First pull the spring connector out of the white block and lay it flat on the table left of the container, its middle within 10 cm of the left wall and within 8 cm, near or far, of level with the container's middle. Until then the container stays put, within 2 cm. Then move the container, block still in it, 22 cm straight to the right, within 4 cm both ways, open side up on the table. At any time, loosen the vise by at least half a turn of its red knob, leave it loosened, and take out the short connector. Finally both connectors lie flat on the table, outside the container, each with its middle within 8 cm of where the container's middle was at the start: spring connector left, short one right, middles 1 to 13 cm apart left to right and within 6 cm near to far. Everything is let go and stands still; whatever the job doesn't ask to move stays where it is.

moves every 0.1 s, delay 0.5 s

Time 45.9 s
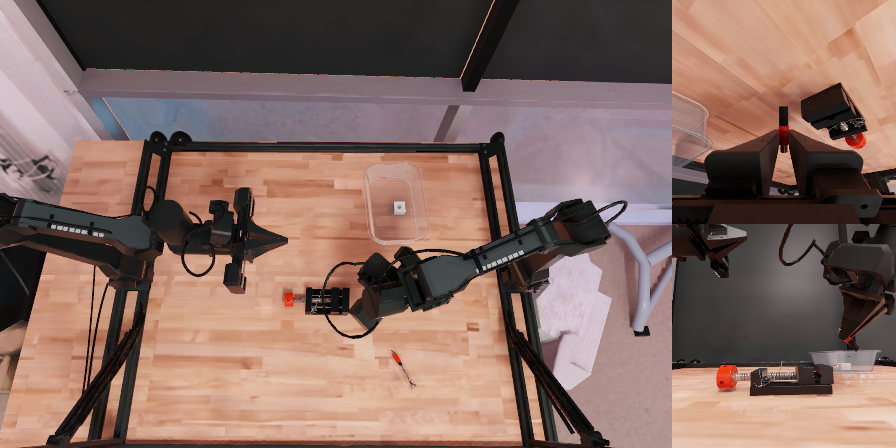C567 R531744317465589529437500423010

R511510503487500484492
R511512502487500484492
R509514501488500484492
R508515501488500484492
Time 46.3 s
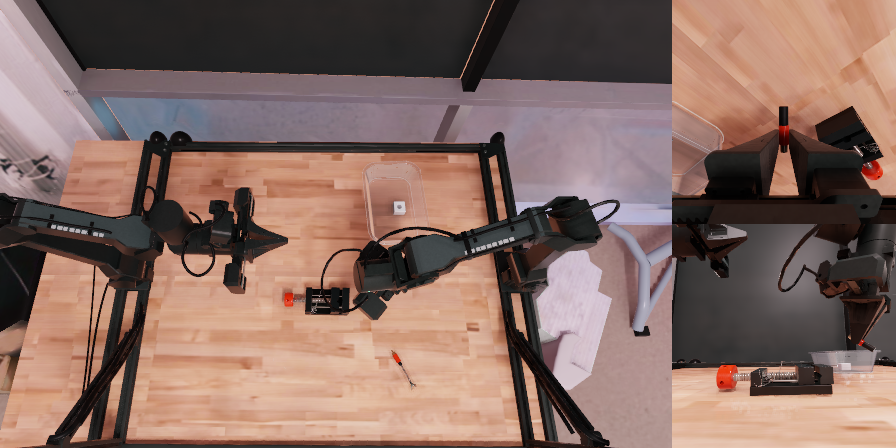C567 R537746318487598513437502423010

R507515501489500485492
R505513501490500488492
R503510500493499492492
R502508499496499496492
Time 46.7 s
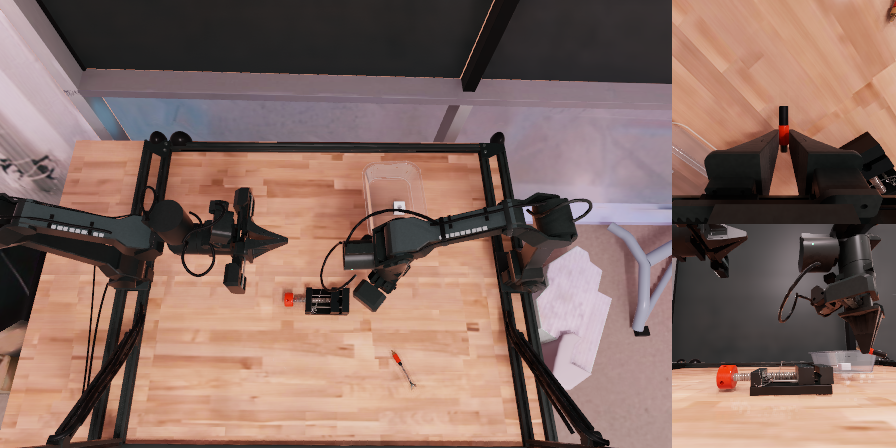C567 R542751320509599495437502422010

R500507500
R500506500
R500506500
R500506500
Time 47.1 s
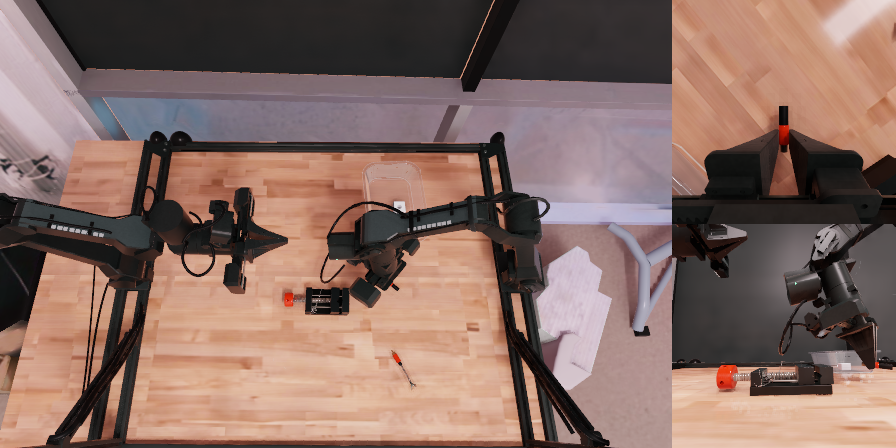C567 R544756320526595483437503422010

R501506500
R501505500
R501504500
hold
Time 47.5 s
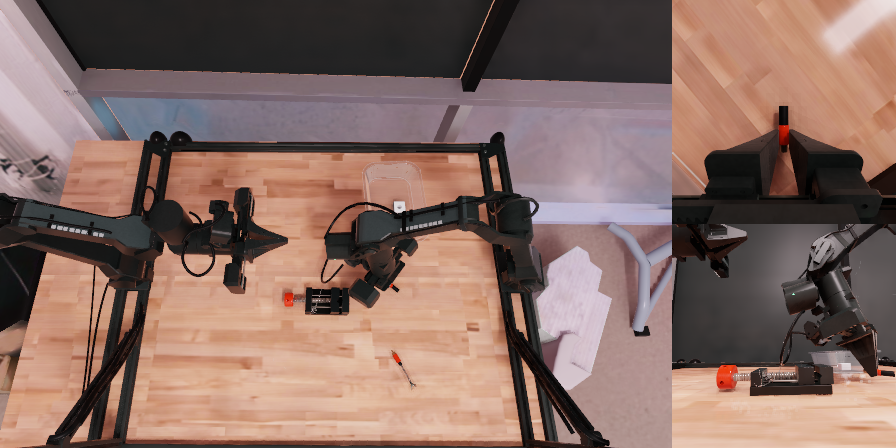C567 R544759320527595482438503422010

hold
hold
R500500500500500500514
R501501500500500500513
